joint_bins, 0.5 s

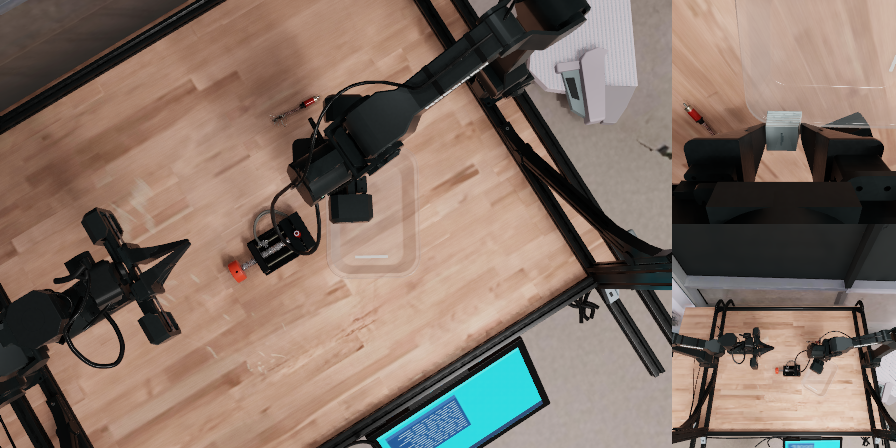R joints 3 90 62 -53 5 30, 304 1 94, 18 -9 -98, 47 88 1, 30. Camera 400 152 1180, -4 -7 -100, -86 52 0

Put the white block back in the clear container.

166 137 138 122 134 168 0
